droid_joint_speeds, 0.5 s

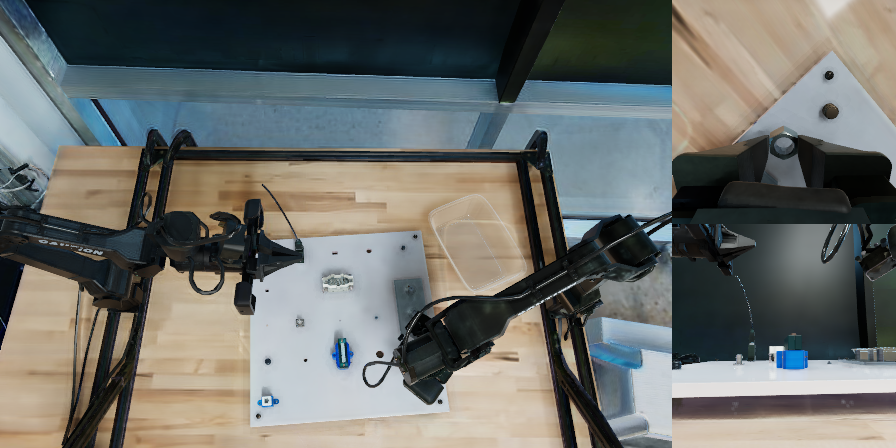R joints 25 99 72 -63 0 65, 280 128 92, -1 1 -100, 65 76 0, 23. Camera 480 297 1044, -1 -43 -90, -100 1 1

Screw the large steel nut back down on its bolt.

[0.11, 0.22, 0.15, 0.06, 0.00, 0.08, 1.00]
